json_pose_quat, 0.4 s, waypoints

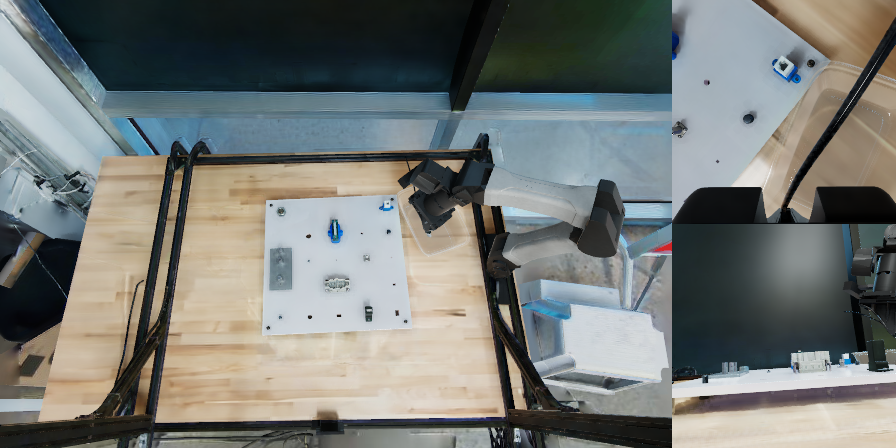R 198 -81 109, 27 -14 -95, -76 -64 -12, 6. Camera 432 317 1076, 0 -40 -92, -100 2 -1
{"arm": {"position": [0.198, -0.081, 0.109], "rotation": [0.004, 0.892, -0.426, 0.153], "gripper": 0.006}}

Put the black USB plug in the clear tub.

{"arm": {"position": [0.181, -0.126, 0.109], "rotation": [0.003, 0.862, -0.497, 0.098], "gripper": 0.000}}
